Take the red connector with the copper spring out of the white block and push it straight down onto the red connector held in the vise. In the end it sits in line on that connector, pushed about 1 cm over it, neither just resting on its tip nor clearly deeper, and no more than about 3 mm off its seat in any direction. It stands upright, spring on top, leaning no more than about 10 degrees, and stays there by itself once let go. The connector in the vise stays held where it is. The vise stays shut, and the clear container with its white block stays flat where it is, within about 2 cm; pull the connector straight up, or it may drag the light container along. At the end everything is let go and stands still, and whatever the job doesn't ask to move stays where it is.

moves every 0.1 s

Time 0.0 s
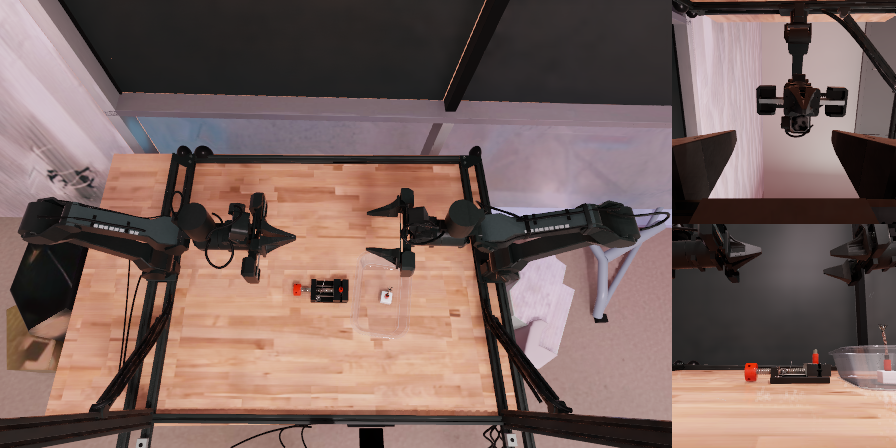C566 R527695331401513509491502400080

R505505497500499496500
R510510494501498492500
R518519490502497486492
R524524488502495483492
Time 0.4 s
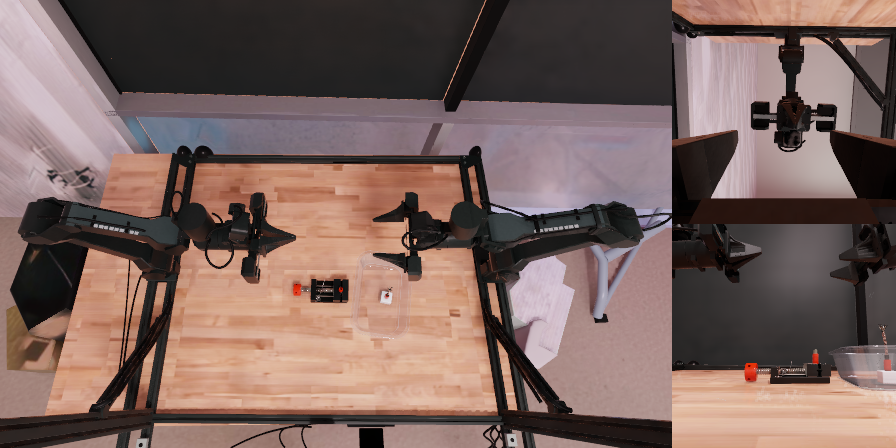C566 R531699329403522507494504400077

R529529485502494479488
R531532483502494477493
R532534482502494476490
R531535483503494476493
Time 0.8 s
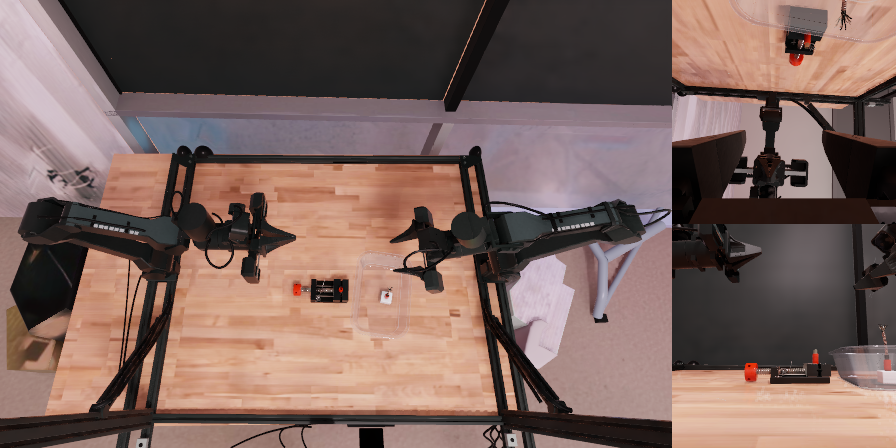C566 R545712322416555499506507400062

R529537483503494476489
R527538483502494477492
R521541485502494476489
R517543485502494476493
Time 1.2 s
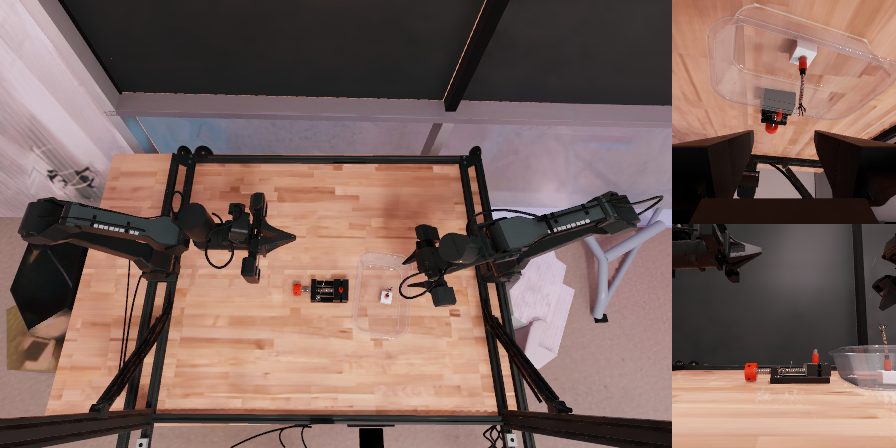C566 R555727315439579495516507402049

R509541488502494478491
R503537490502495481495
R498527494502497486495
R496519496501497490500
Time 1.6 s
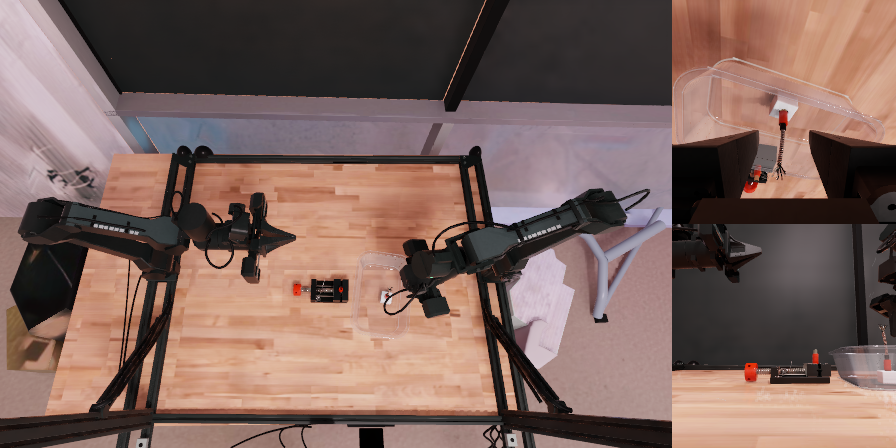C566 R556739312459591494523504403041

R497509498500499495500
R499503500
hold
hold
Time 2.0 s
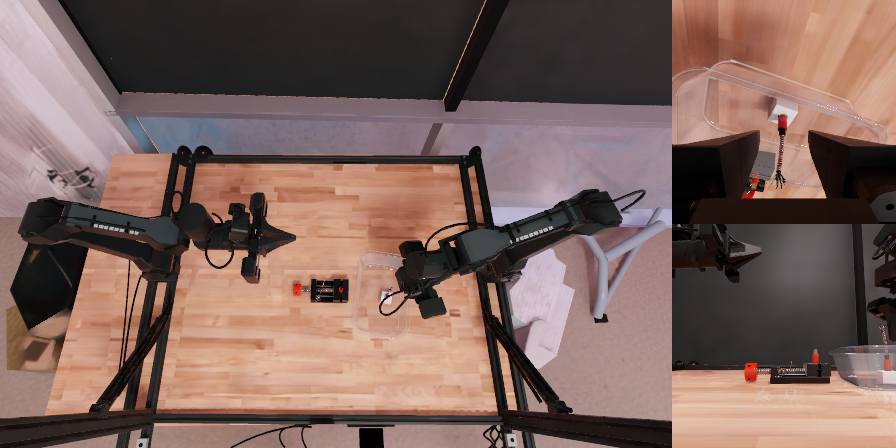C566 R555741312462592494524503403040

hold
hold
R495505499500500500493
R489510498500500501493
R485516497500501500489
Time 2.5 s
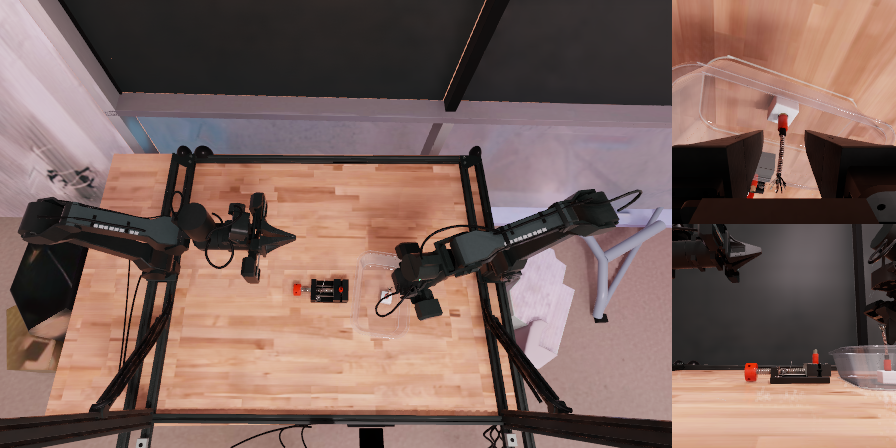C566 R553744311462592494524503403033

R484520496500501500492
R487519497500500500492
R490517497
R493513498
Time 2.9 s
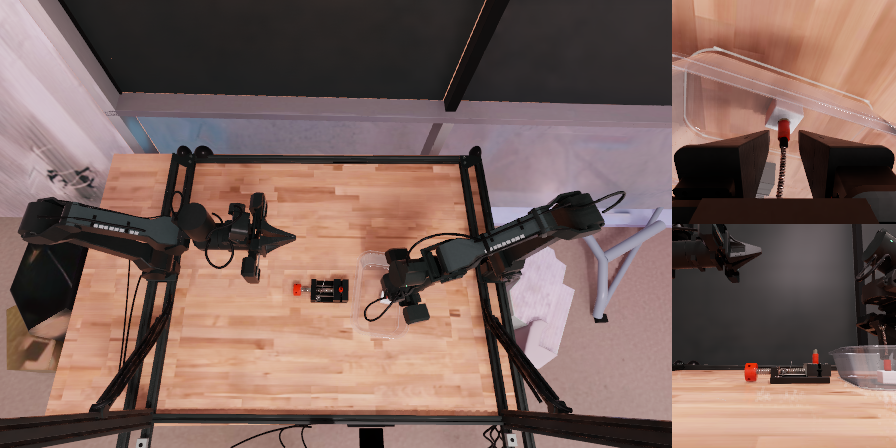C566 R548751310462592494523503403024

R495511499
R497507499
R499505499
R499502499
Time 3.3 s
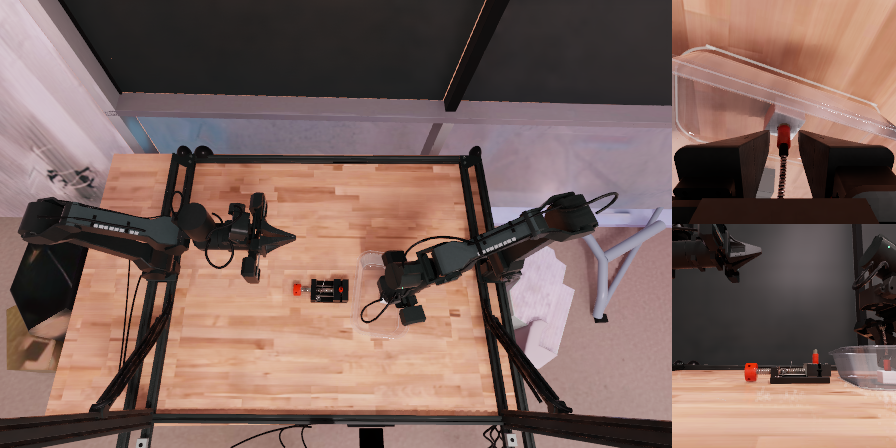C566 R546753310462592494523503403023

hold
hold
hold
R501501500500500500476
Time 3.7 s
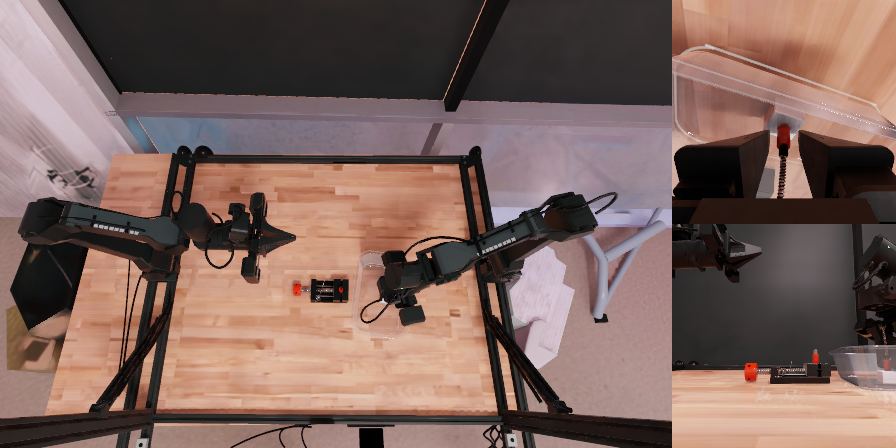C566 R546753310462592494523503403023

R501501501500500500476
R501500500500500500488
R500500500500500500490
R500500500500500500490
R501501500500500500490
R500495500
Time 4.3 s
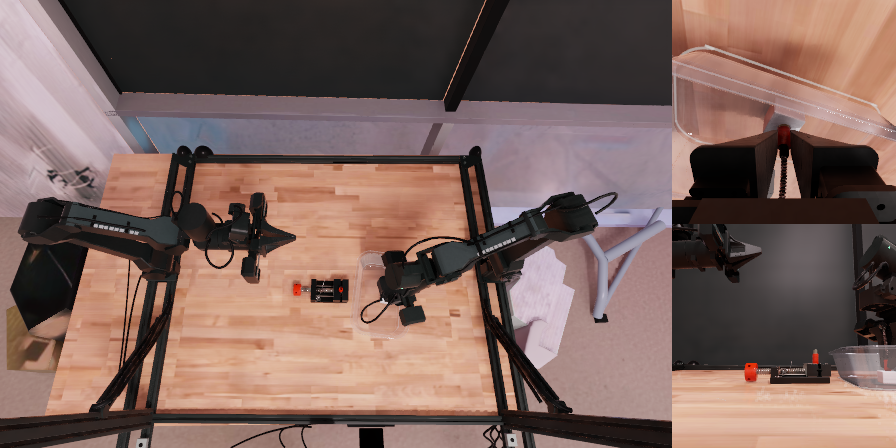C566 R546753310462592494523503403010

R500489500
R500480500
R500473500
R493470501500501500490
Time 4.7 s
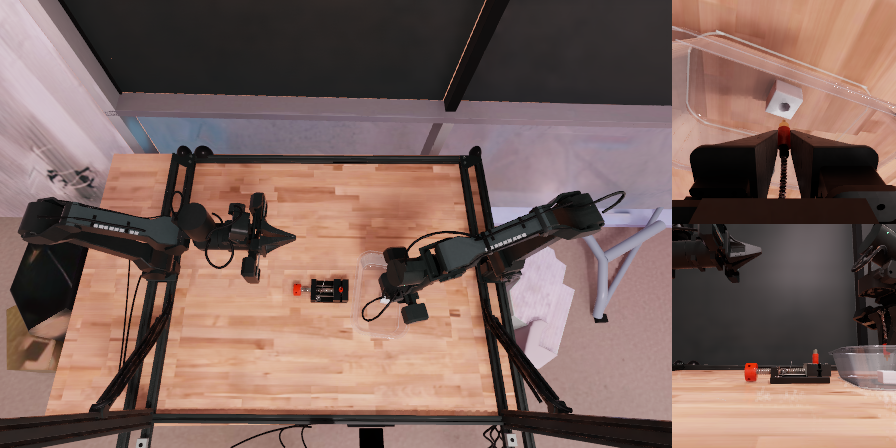C566 R546745310462592494523503403010

R485469501500502500490
R472472503500503501490
R463477504500504501490
R457486505500504500490
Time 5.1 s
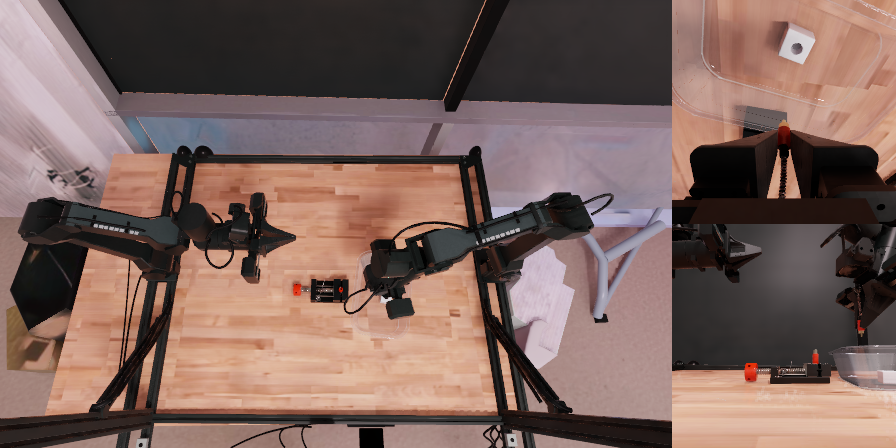C566 R534735311461592496519504402010

R454493505500504500490
R459502504500503500490
R464507503500503500490
R475510503
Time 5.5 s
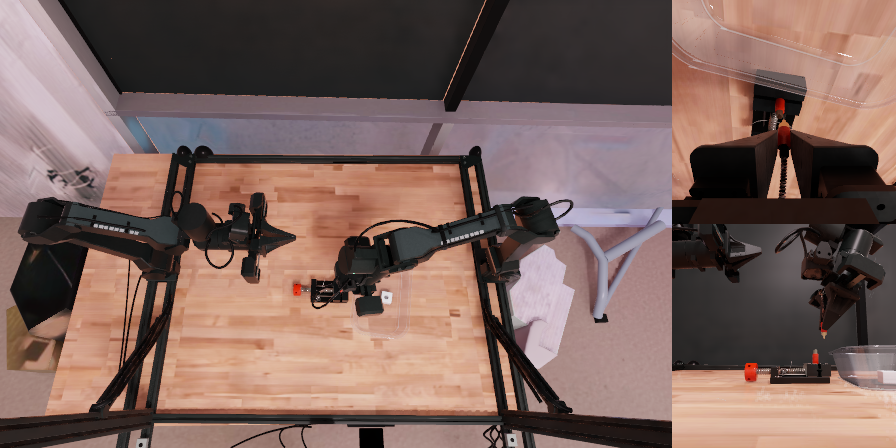C566 R519737313462592498515504401010

R484510502
R493506501
R497502500
hold
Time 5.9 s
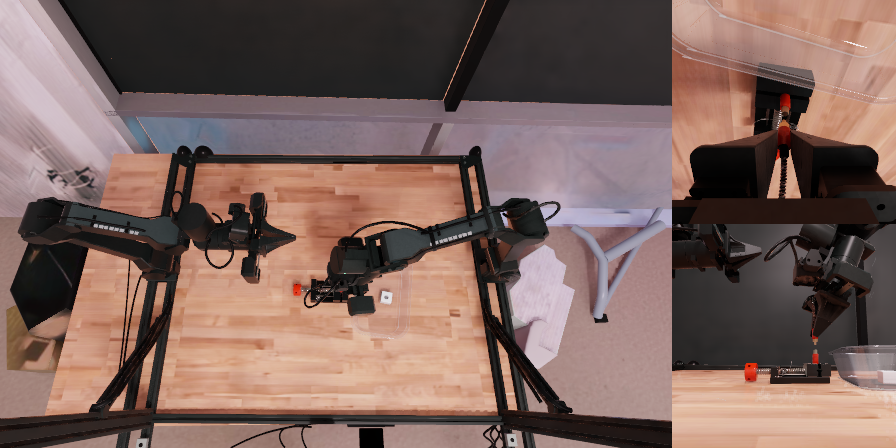C566 R516740313462592498514504401010

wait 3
R501502500
R501504500
R501504499
R501503499
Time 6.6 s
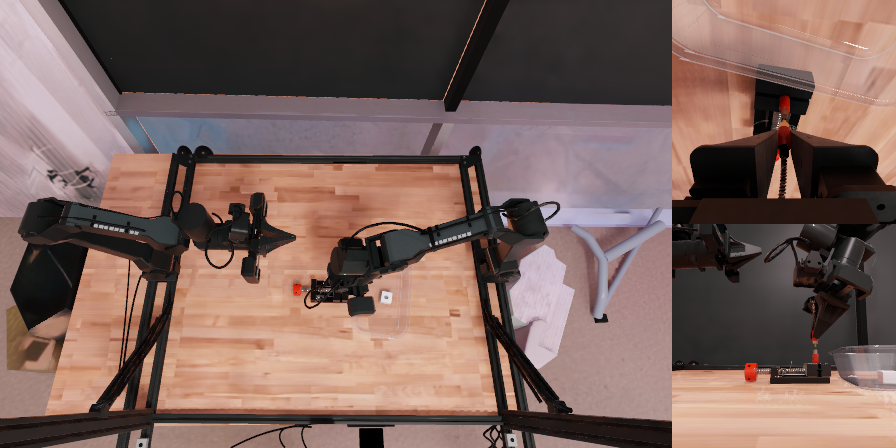C566 R516741313462592498514504401010

R500504500
R500504500
R500504501
R500504501
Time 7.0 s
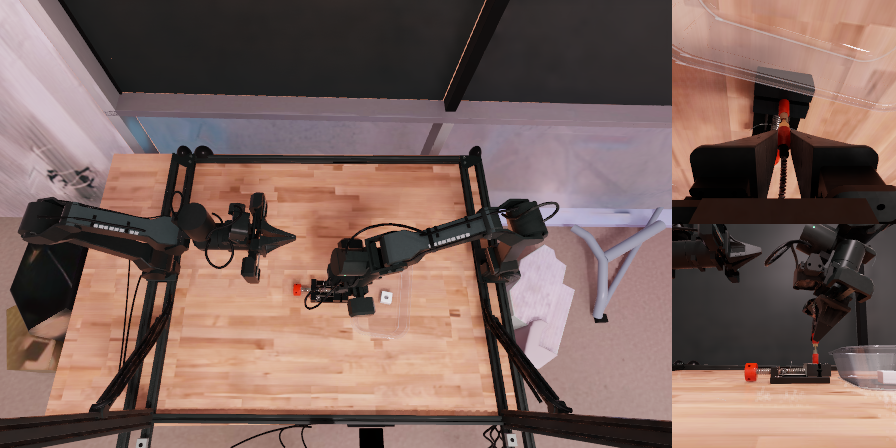C566 R516742313462592498514504401010

R500506500
R500506500
R501507500
R501506500
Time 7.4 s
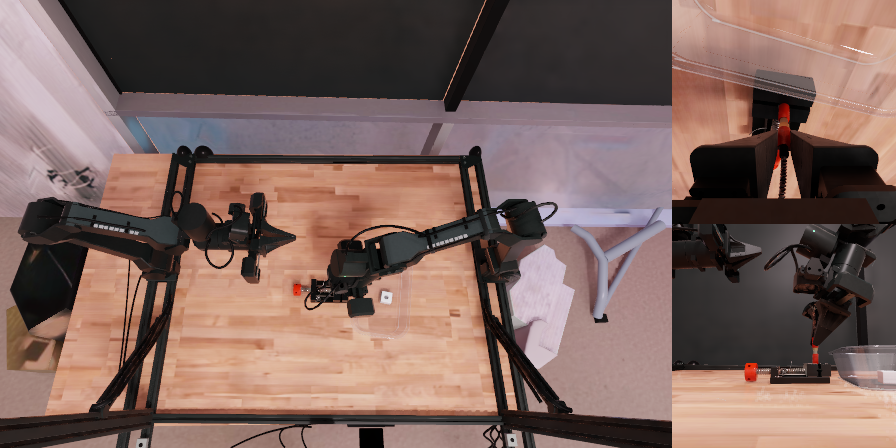C566 R516744313461592498514504401010

R501506500
R501507501
R501507501
R501505500
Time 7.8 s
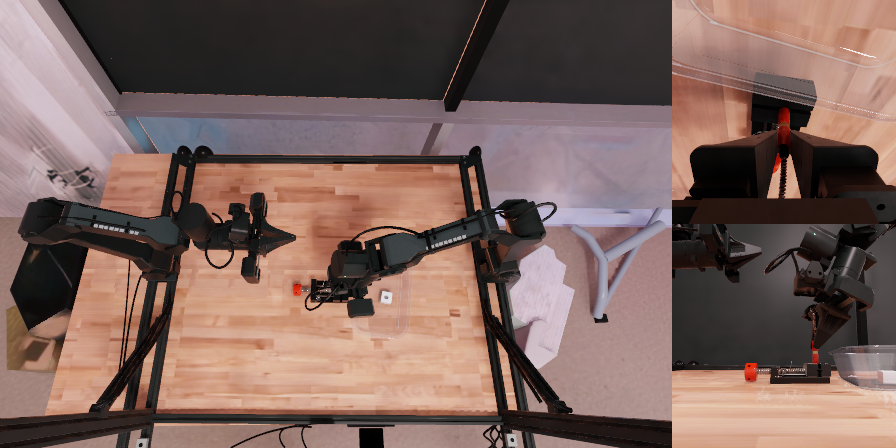C566 R516745313461592498514504401010

R502505500
R500500500
R500500500500500500490
hold
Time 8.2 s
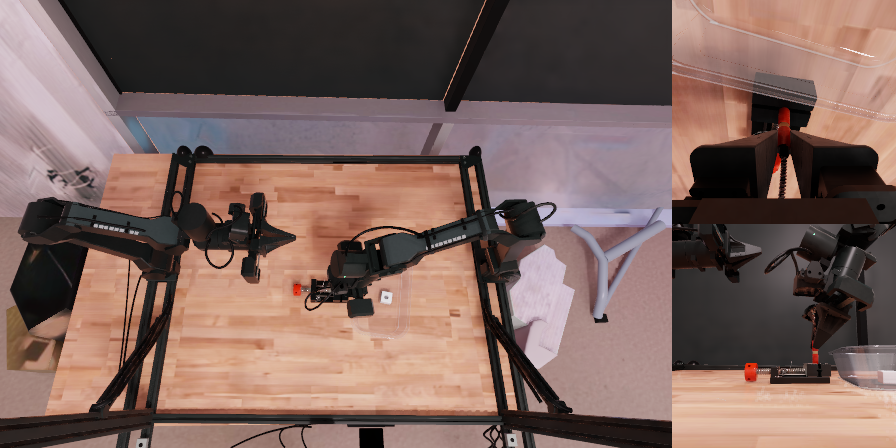C566 R516745313461592498514504401010

hold
hold
hold
R501502500500500500522
R501502500500500500522
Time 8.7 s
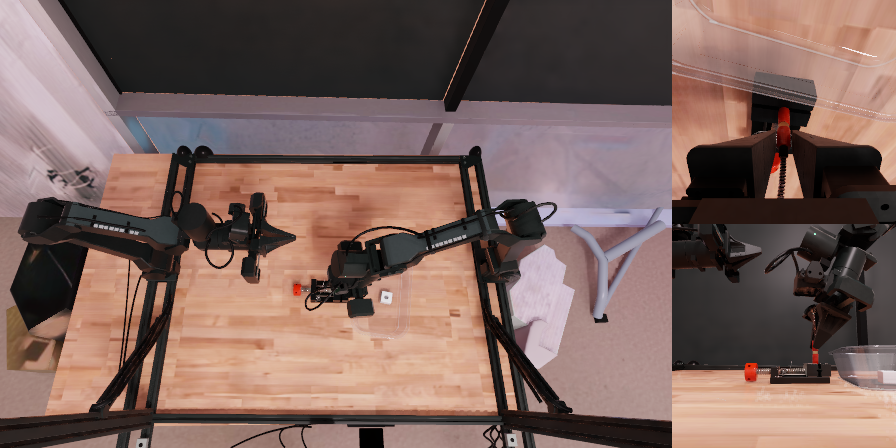C566 R516745313460592498514504401020

R501501500500500499518
hold
hold
hold
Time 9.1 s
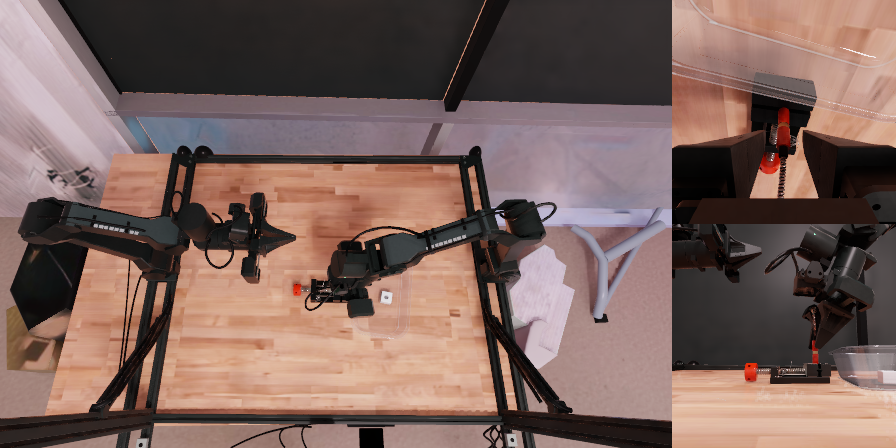C566 R516745313461592498514504401031

hold
R504494501500500500508
R508486502500500500508
R518475503500500500505
R526466504
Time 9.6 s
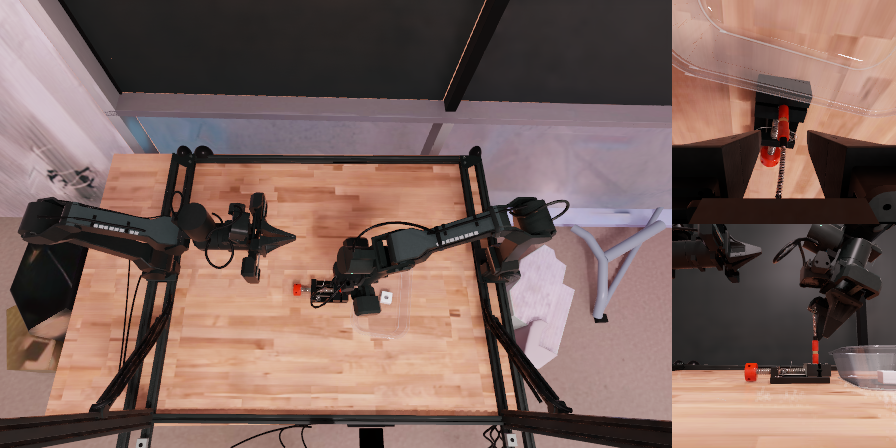C566 R521738314461592498514504401038

R530466505
R530469505
R518482503
R506494501
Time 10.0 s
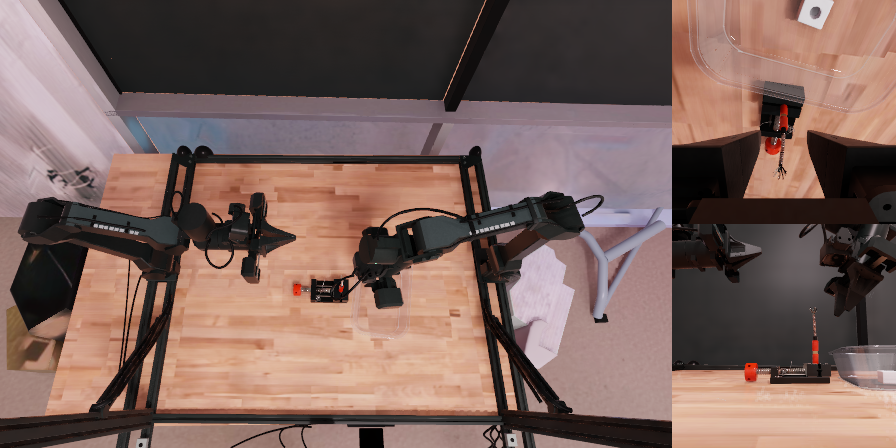C566 R530728315461592498514504401038

hold
hold
hold
hold
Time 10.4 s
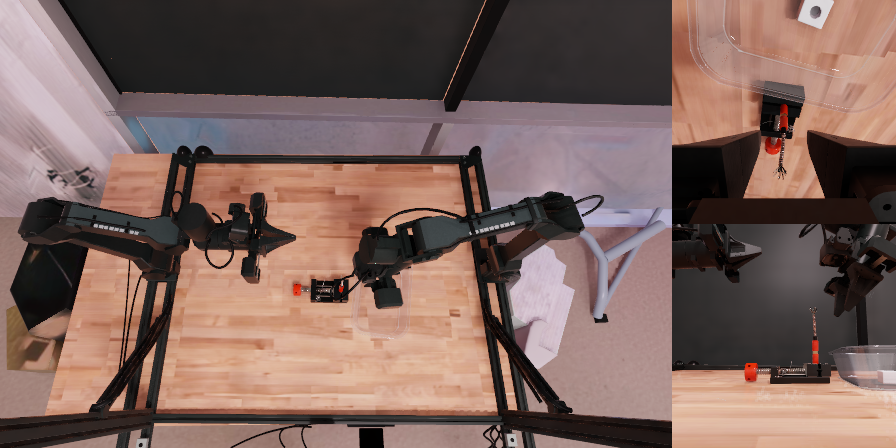C566 R529728315461592498514504401038

hold
hold
hold
hold
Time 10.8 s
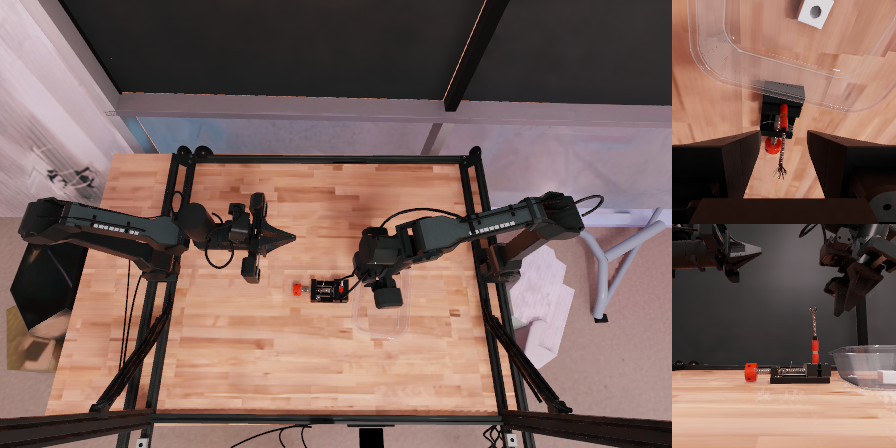C566 R529728315461592498514504401038

hold
hold
hold
hold
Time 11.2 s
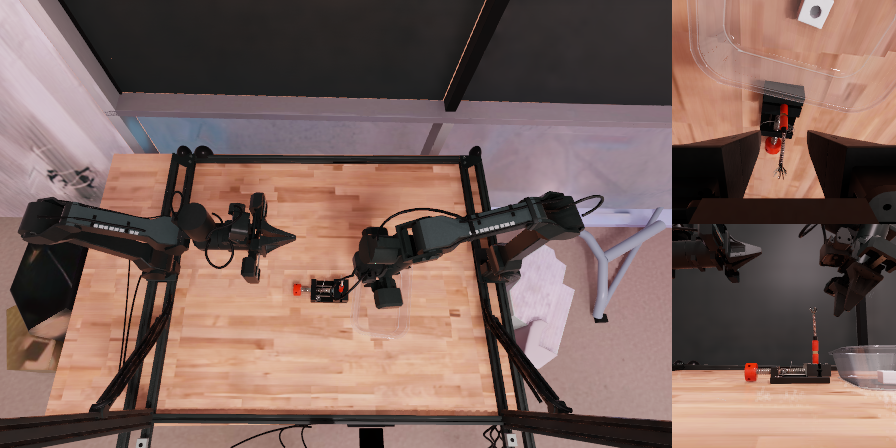C566 R529728315461592498514504401038

done
